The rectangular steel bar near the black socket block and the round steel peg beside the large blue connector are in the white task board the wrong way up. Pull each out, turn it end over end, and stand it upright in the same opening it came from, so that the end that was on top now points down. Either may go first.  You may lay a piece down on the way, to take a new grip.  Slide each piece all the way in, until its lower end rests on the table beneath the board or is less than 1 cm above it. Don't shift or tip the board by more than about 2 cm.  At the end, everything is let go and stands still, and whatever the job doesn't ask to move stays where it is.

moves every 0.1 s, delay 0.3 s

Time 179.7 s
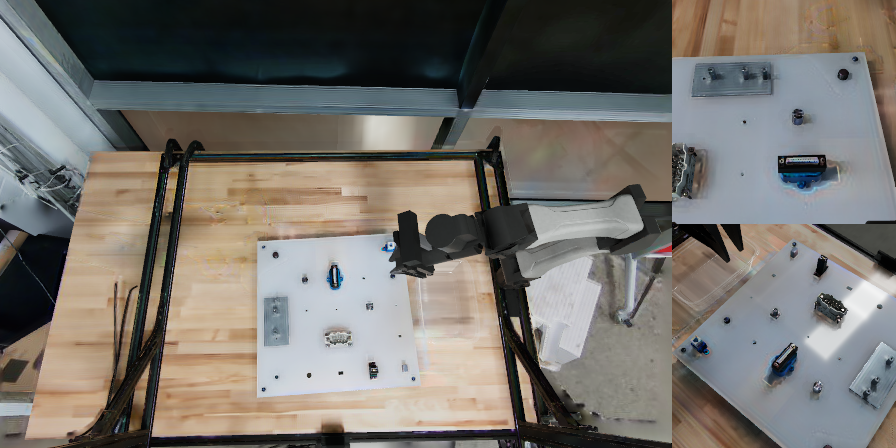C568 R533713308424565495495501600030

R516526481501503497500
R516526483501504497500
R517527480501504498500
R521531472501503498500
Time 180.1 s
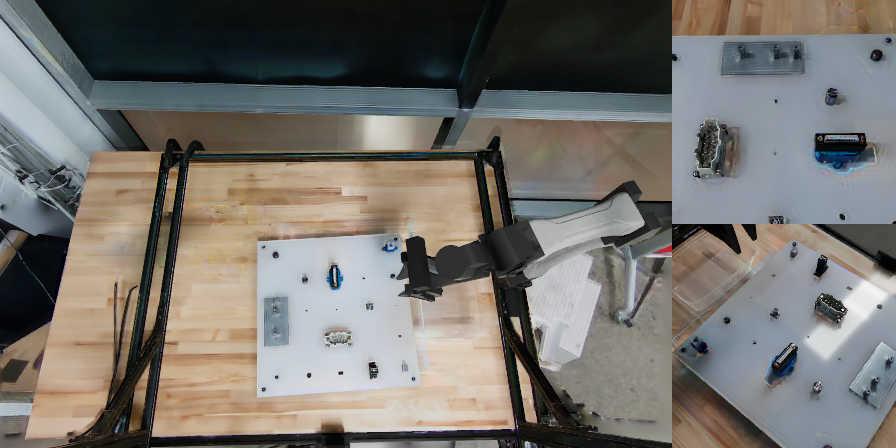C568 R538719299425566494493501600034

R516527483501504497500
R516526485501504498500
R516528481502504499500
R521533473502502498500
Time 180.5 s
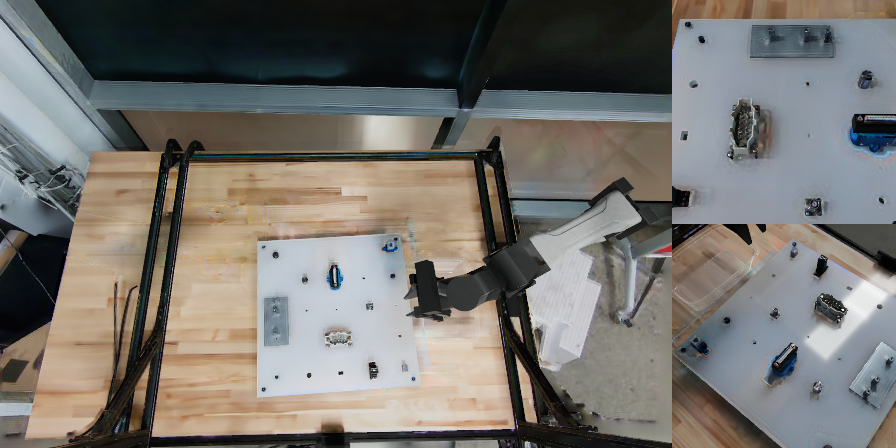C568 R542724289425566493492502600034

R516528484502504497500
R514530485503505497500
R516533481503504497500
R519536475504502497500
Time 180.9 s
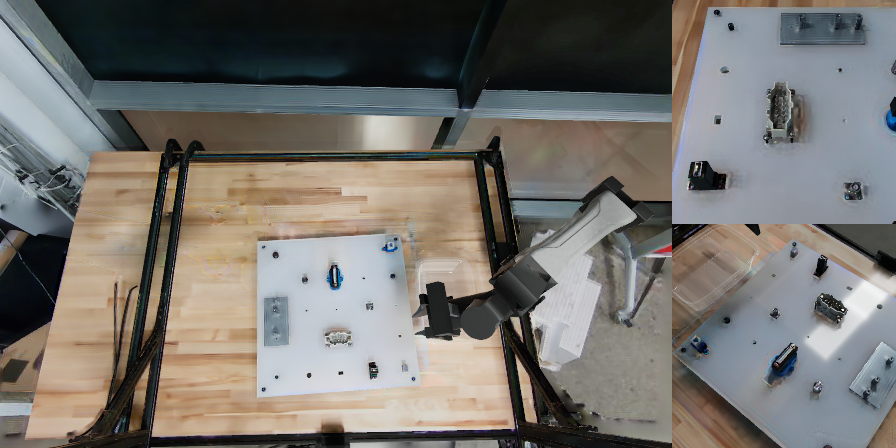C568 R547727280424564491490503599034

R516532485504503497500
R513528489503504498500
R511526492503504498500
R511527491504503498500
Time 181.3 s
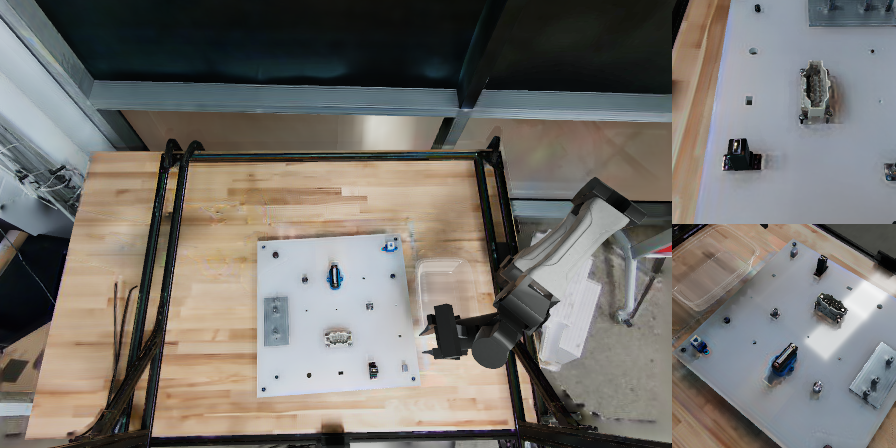C568 R551732271424564490490503599034

R511526493504502498500
R510524496504502498500
R509523498504502498500
R508523499505502498500
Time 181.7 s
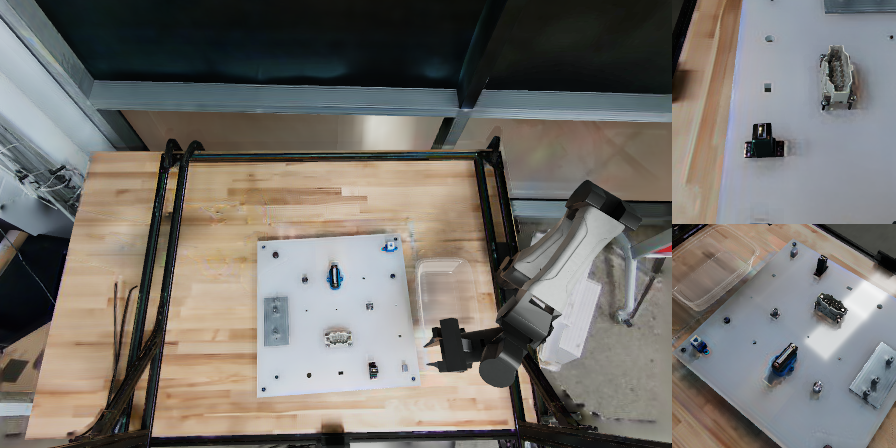C568 R553736266424564491491503600034

R508522499505501498500
R508521500505501498500
R508520499504501498500
R507519501504501498500
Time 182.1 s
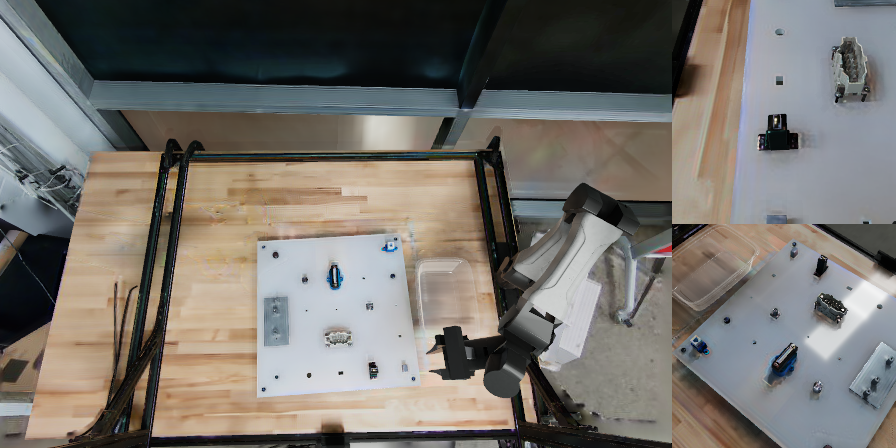C568 R555738263423564491492503600034

R505518503504501498500
R504516505504501498500
R505516505505501498500
R505516506505500498500
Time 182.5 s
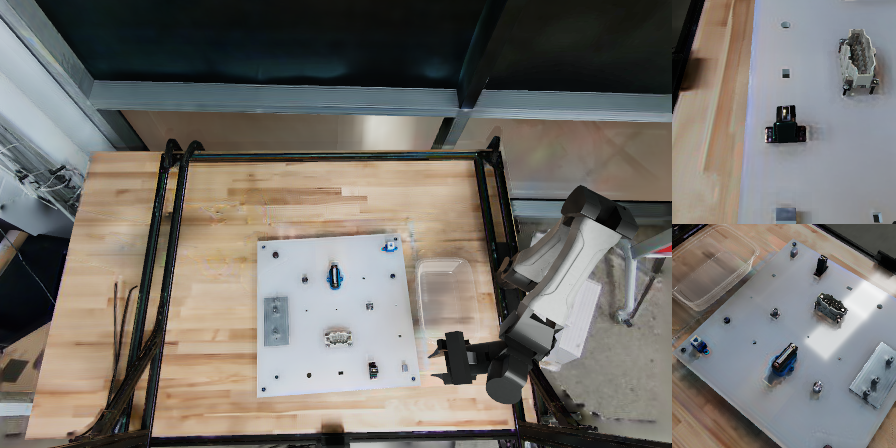C568 R556739261423564491492503600034

R505516505505500498500
R504514505504500498500
R503510504
R502505502
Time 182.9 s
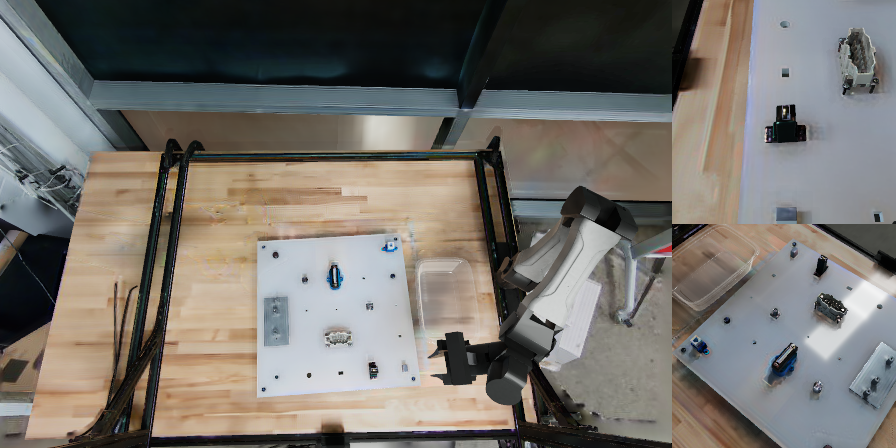C568 R556740261423564492492503600034

hold
hold
hold
hold
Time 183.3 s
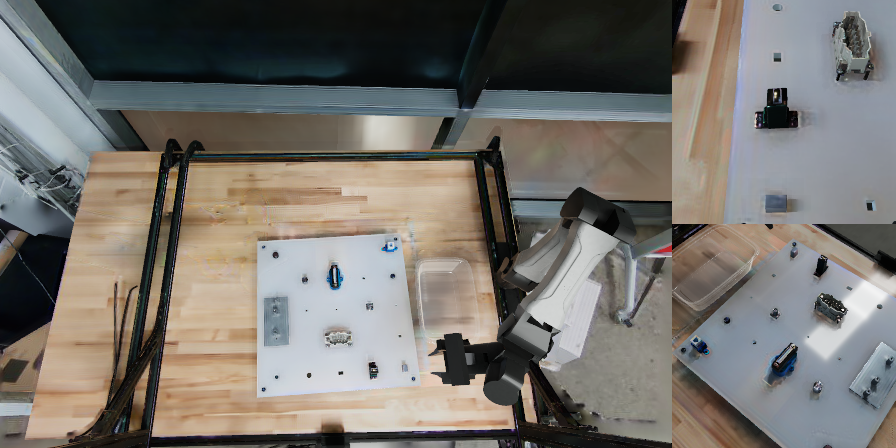C568 R557743262424565494492500600034

R490510499499500506500
R481520498499500511500
R485520505503500508500
R486522511507500507500
R483516506504500509500
R482516507505501509500
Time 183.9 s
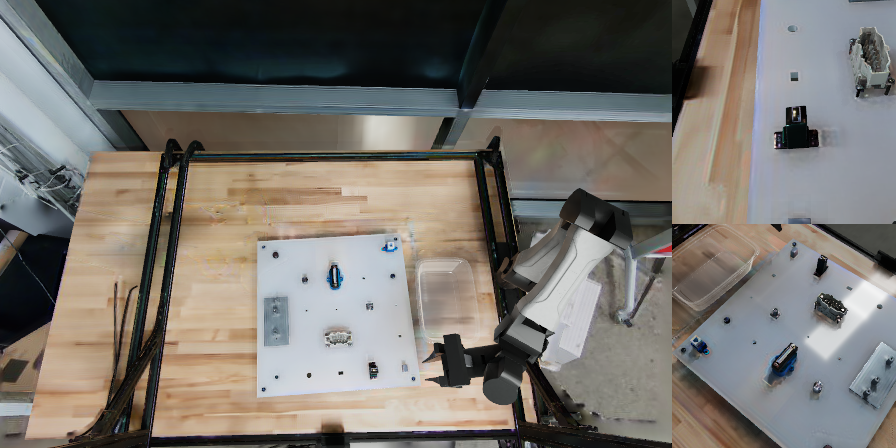C568 R554746259419558490492506600034

R488515511507501505500
R489512511506501504500
R488508508504501504500
R488508507504501503500
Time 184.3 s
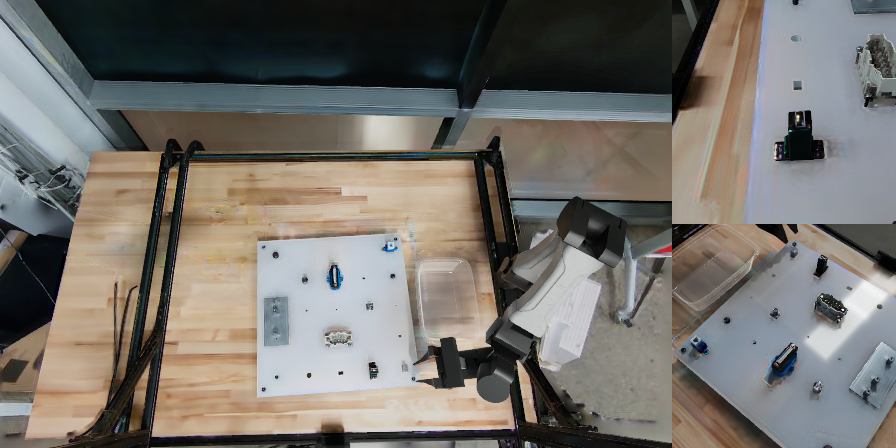C568 R550752258414550490491505599034

R491508507505501502500
R491507507504501502500
R491507506503501502500
R490507506503501501500
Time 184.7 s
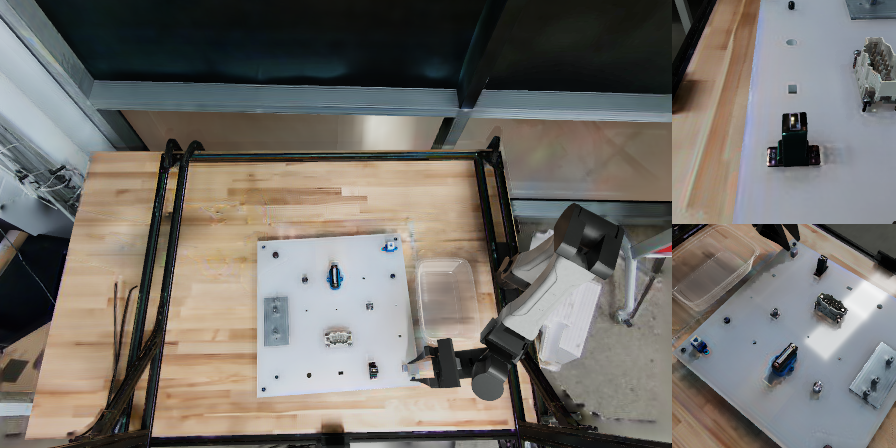C568 R547754259412546490491504600034

R491507506504501501500
R493504506503500500500
R495502506503500500500
R496501505
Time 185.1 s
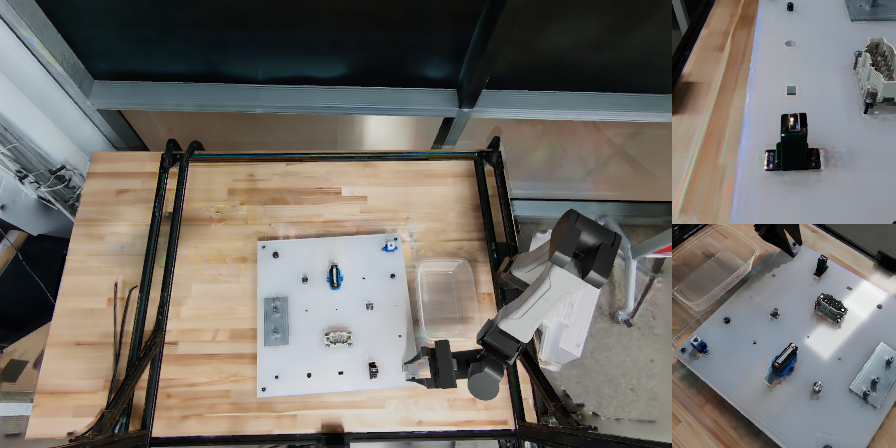C568 R545757259411545491491503600034

R496500504
R496500504
R497500504
R497500502
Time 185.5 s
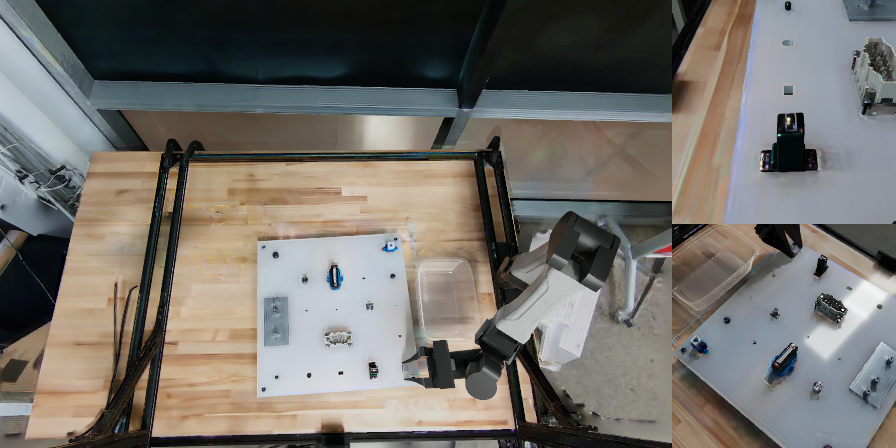C568 R544757259411544491491502600034

hold
hold
hold
hold
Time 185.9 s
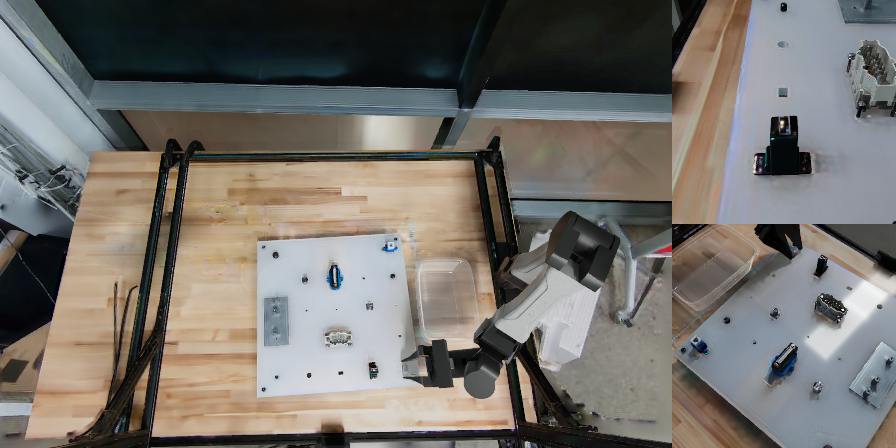C568 R544757260411544493492500600034

hold
R500500499500500500467
R500500499500500500467
R500500500500500500482
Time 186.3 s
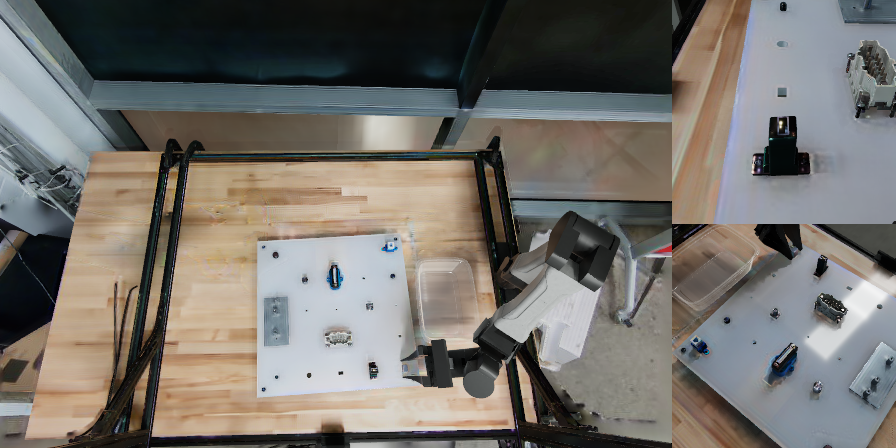C568 R544757260411545493492500600034

R500500499499500500487
R500500499499500500487
R501500499500500500487
hold
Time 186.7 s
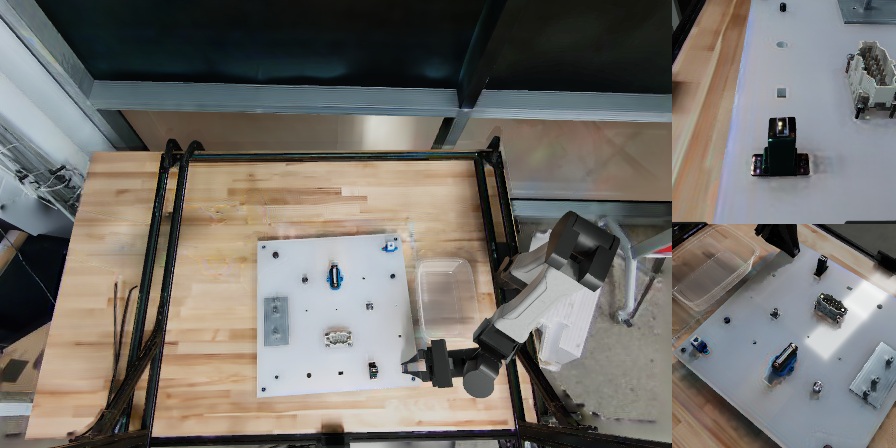C568 R543757260411544492492500600014

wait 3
R499494499498500501490
R499488498496500502490
R499483498495500503490
R499477497494500504490
R499474498493500504490
R499473500493500504490
R500474500494500504490
R501476501494500504490
R501478501495500503490
R501480501495500503490
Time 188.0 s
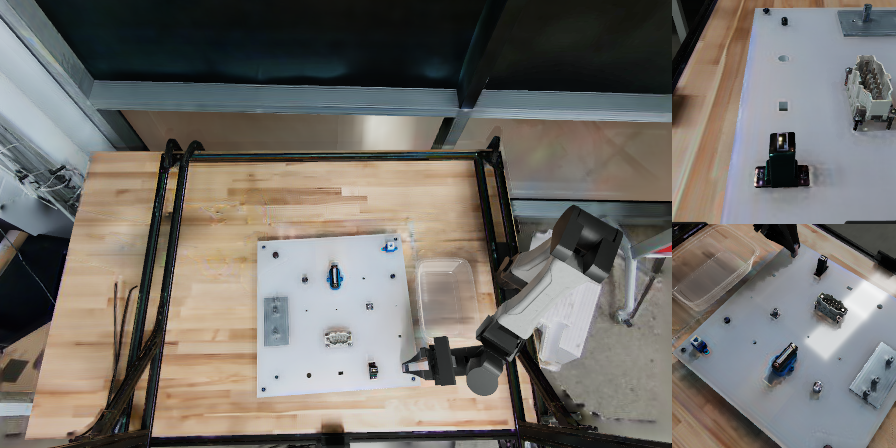C568 R544753260410543491491503600014

R500483500496500503490
R500487500496500502490
R500489500497501502490
R500489500497501502490
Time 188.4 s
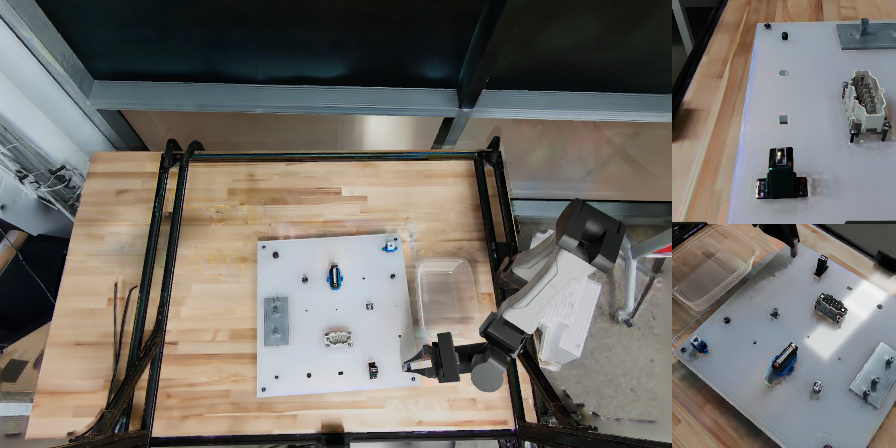C568 R544750261409541490491505599013

R499488500497501502490
R499488500497501502490
R499490499497501502490
R499492499497501502490
R499495500
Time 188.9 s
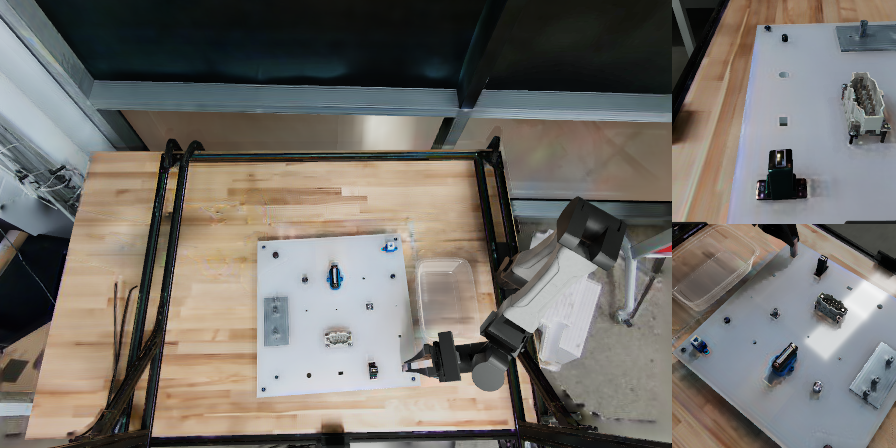C568 R544749261409541490491505599013

R499496500
R499498500
hold
hold
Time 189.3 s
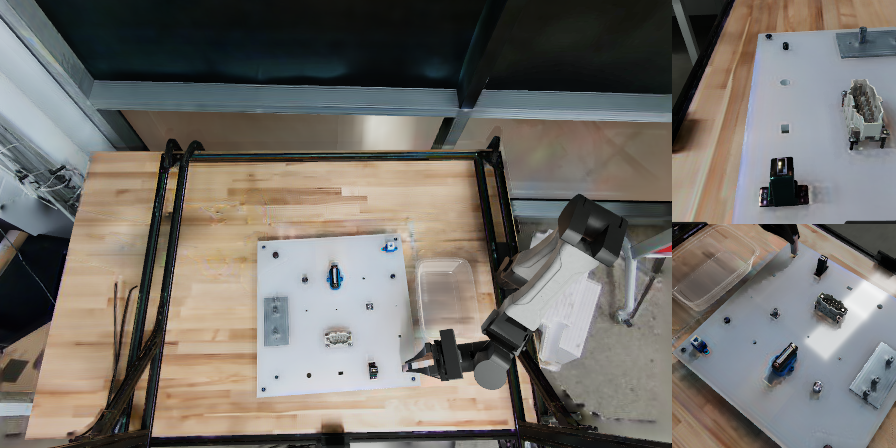C568 R544747261409540489491508599013

hold
hold
hold
hold
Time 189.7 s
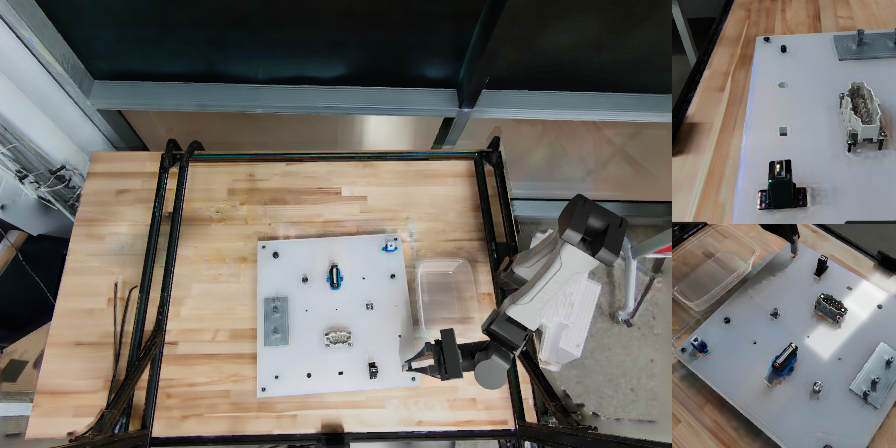C568 R544747261409539490492508599013

R500496504504494495490
R500491507508489490490
R498487506508483487490
R496484499505479487490
R499491498505475485490
R501498498505474483490
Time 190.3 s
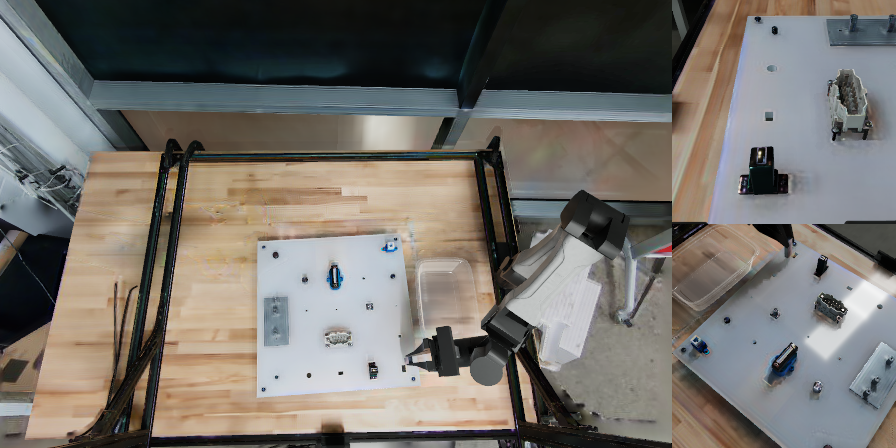C568 R545748264411546491491502600013

R502500498505473483490
R502499497505472483490
R502500497506472483490
R501504498507472483490
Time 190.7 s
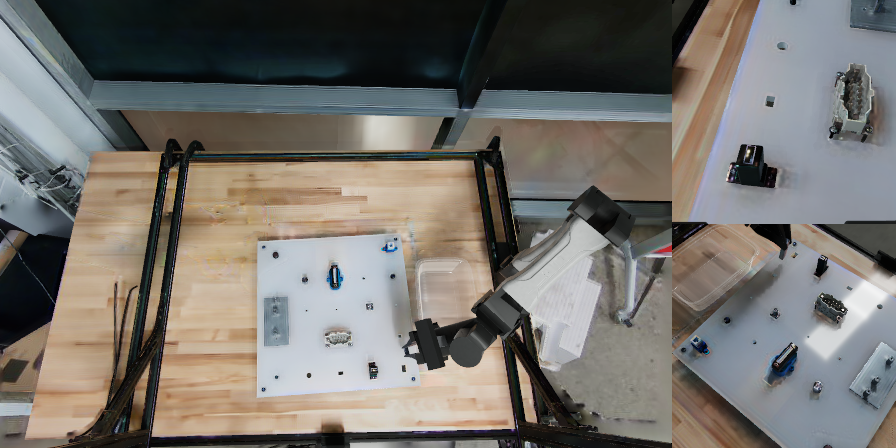C568 R543745269424563480474499597013

R502506499508472484490
R501505501508472485490
R500504502509473485490
R498503503509474486490
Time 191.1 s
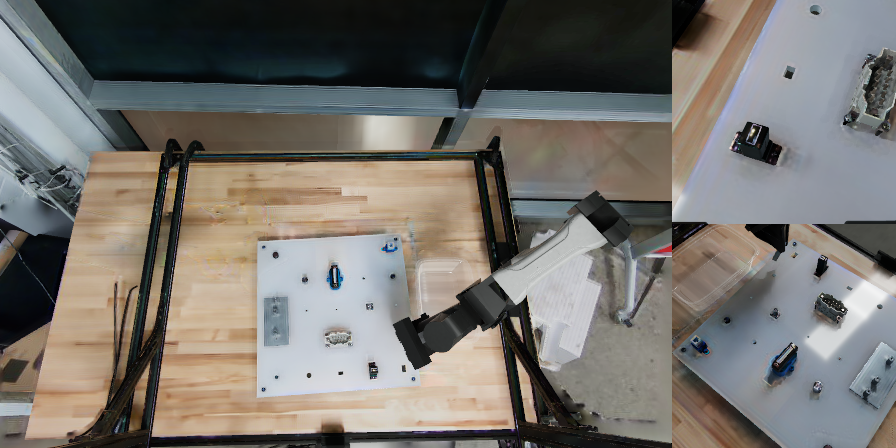C568 R543744272443577472455498589013

R497504503509474488490
R496504505510474488490
R496505507511475489490
R495506508512475490490
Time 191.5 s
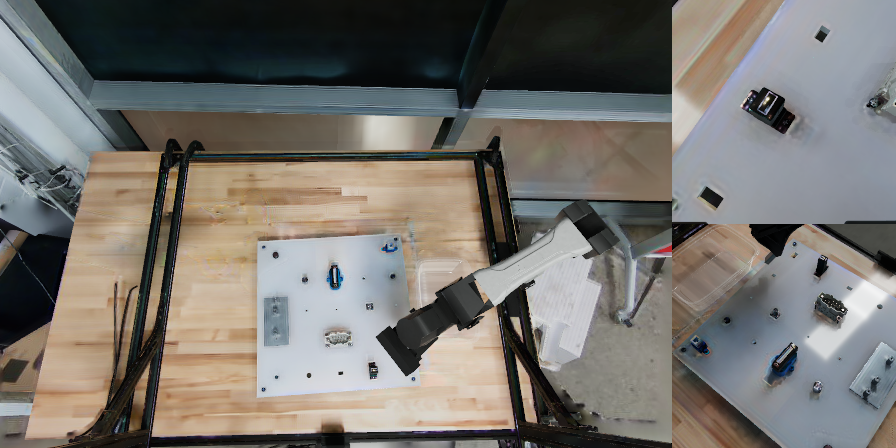C568 R543745275465589472436499577013

R495506509513476490490
R494506510513476491490
R493506512514476492490
R493506513516477493490
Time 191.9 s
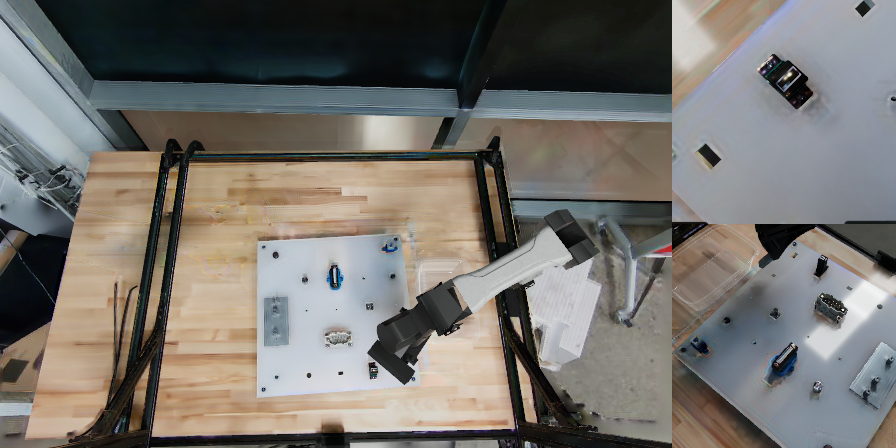C568 R544745278483596479421500561013

R493507514517477494490
R492507515518477494490
R494507514519476494490
R494507513519476495490
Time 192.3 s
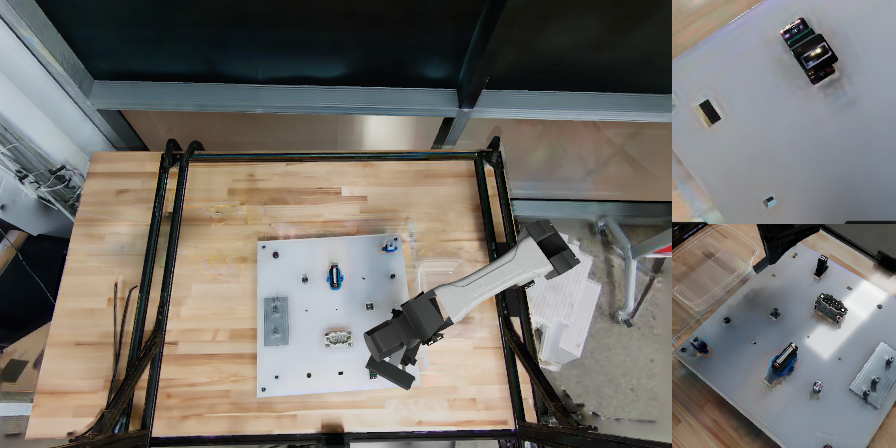C568 R543745282496599490410501543013

R494507513520476496490
R494507514521476497490
R494509514521476498490
R494511514522477498490
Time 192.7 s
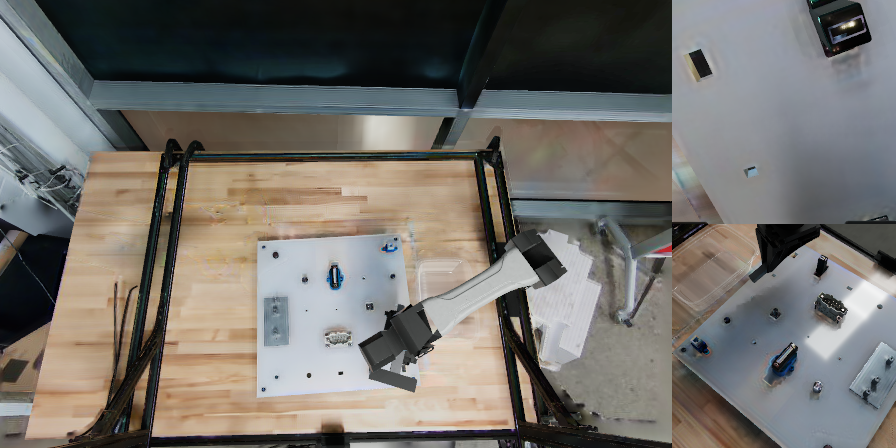C568 R541746286501600508403499524013

R498519513522478497490
R502527512521481496490
R503527509517485495490
R504523508513488495490
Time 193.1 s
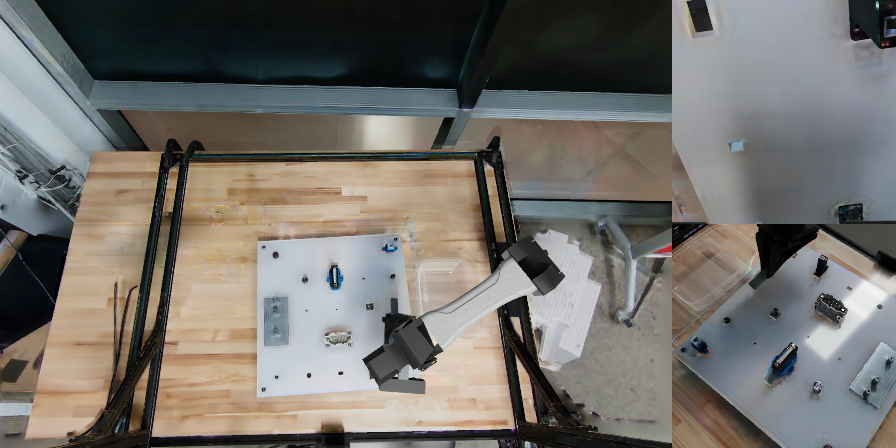C568 R539747289496597526400495503013

R503520506510491496490
R505520505509492496490
R506520504509493495490
R507518504508494494490
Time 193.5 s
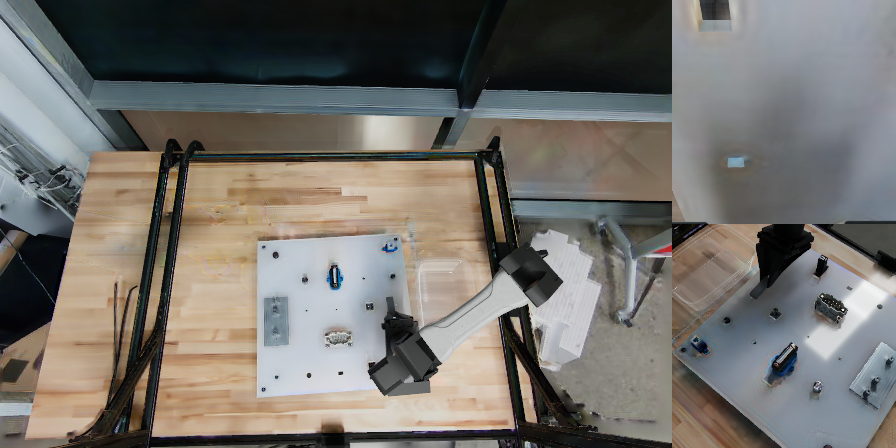C568 R538752291491593537401495490013

R507518504506495494490
R507518504505496495490
R507519504505496494490
R508516503505496494490
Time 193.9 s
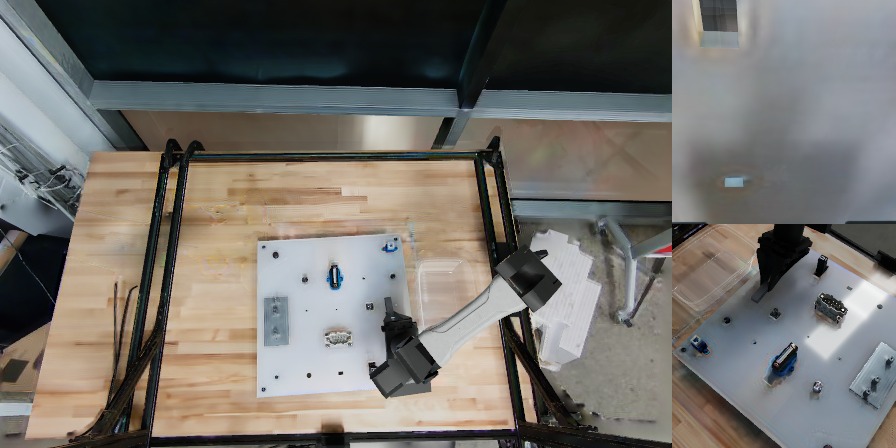C568 R538755291489591540401495486013

R508514503505497494490
R508512503505497494490
R508512503505497494490
R508512503505497495490
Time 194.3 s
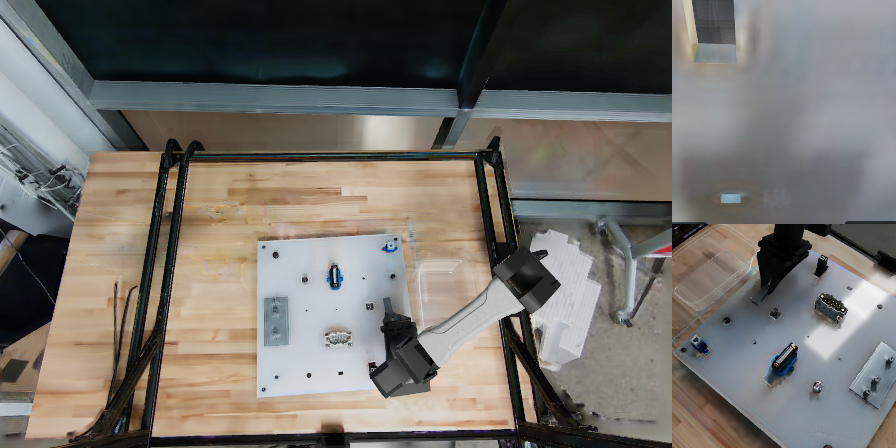C568 R537756291489591540401494485013

R507511503504497495490
R507510503503497495490
R503505502502498497490
R502502500
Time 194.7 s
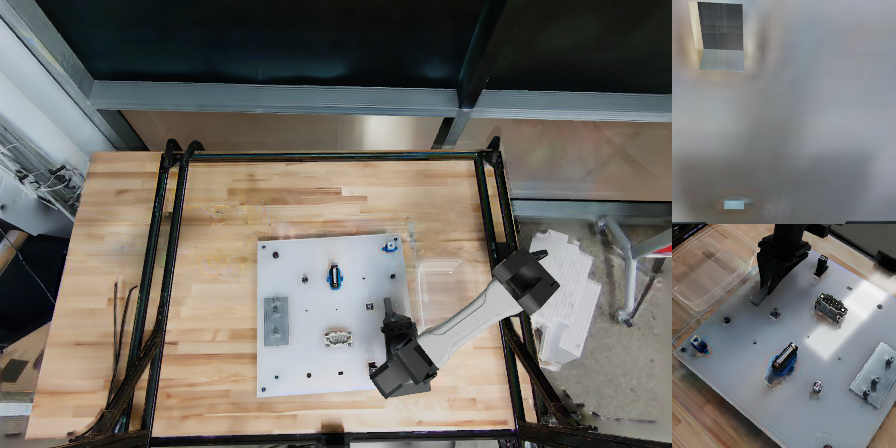C568 R538758292490590542401496484013

hold
hold
R500501500500500500529
R500501501500501500529
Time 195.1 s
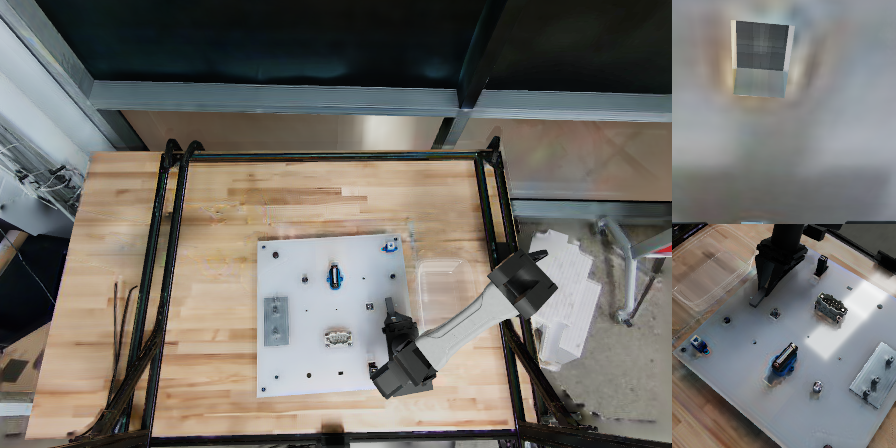C568 R539759292492590544402499482013

R500500501500501500526
R500501500500501500505
R500501500
hold
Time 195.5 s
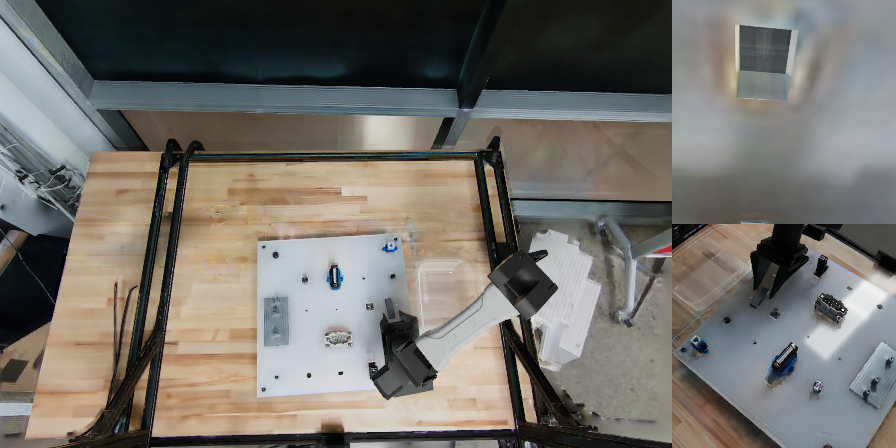C568 R539759292491590544402499482038

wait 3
R500497500
R499494500
R498489500499500500500
R497483499497500500500
R494481499488500499500
R492479500479500499500
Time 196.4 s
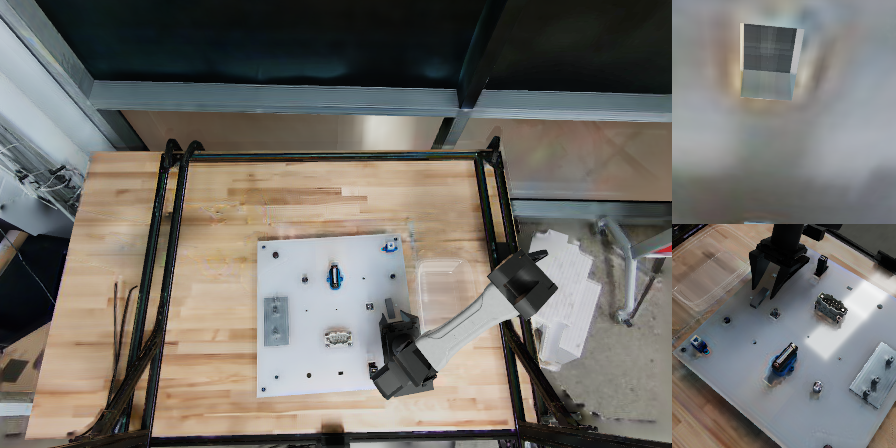C568 R540759292492589545402501482043

R493477501473500498500
R494475502470499498500
R498480501470498496500
R501484500470497494500
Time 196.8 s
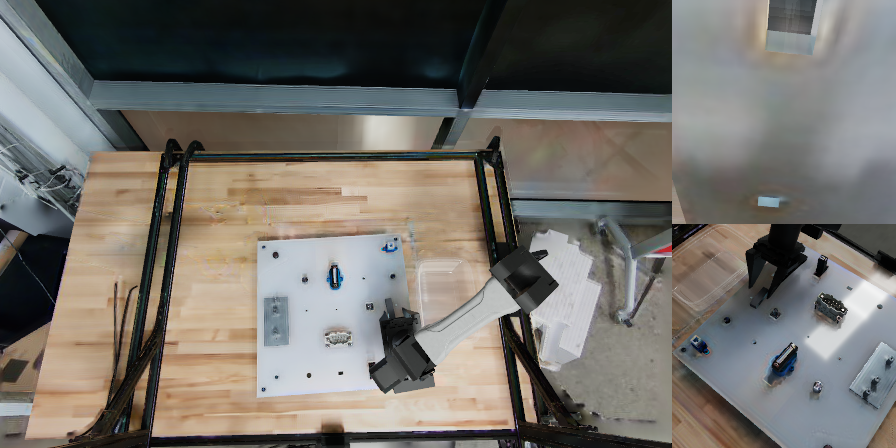C568 R540757294497592538402504483043

R502488496477519498500
R502490493484541502500
R501490491490559504500
R499491491494570504500
